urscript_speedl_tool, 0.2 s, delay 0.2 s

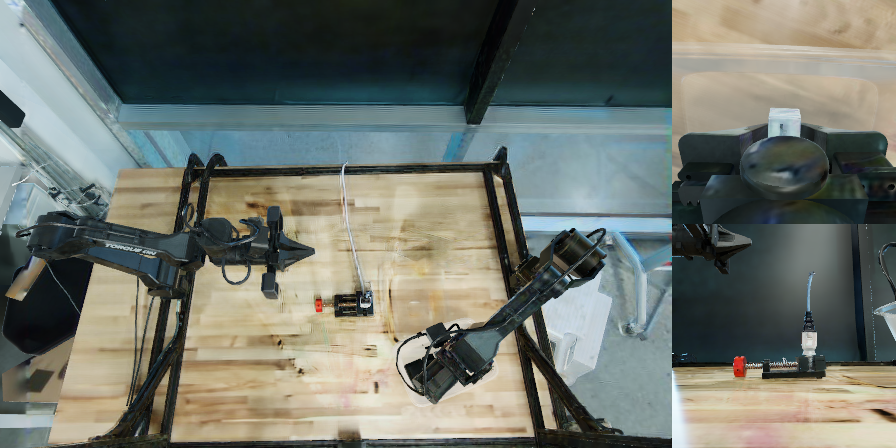R 235 987 94, 0 100 -1, -93 0 -37, 25. Camera 1034, -1 90 43, 100 1 0

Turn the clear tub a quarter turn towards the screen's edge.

speedl(in_tool([0.062, 0.017, 0.023, 0.00, -0.01, 0.46]), a=5)
rq_move(255)
